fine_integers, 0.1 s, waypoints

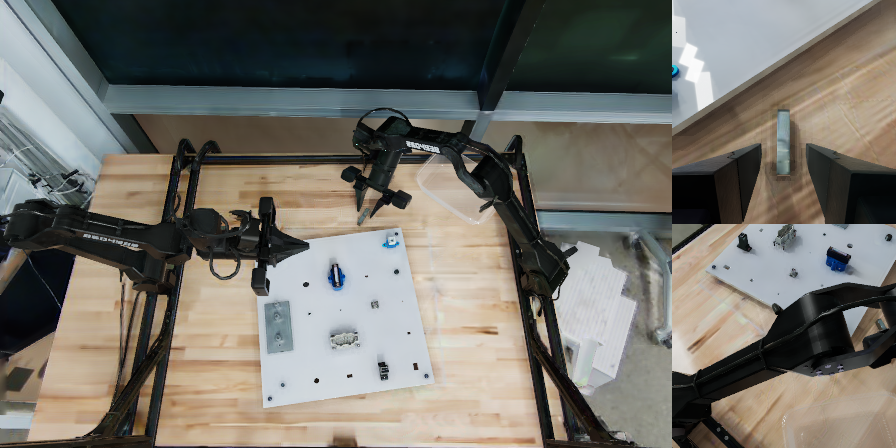R 408 -198 21, 33 57 -76, 86 -50 0, 33. Camera 465 308 1047, 2 -41 -91, -100 -1 -2
40843,-19752,2122,-23020,-13234,-8528,3292

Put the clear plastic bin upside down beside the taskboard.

40847,-19718,2084,-23004,-13257,-8532,3410
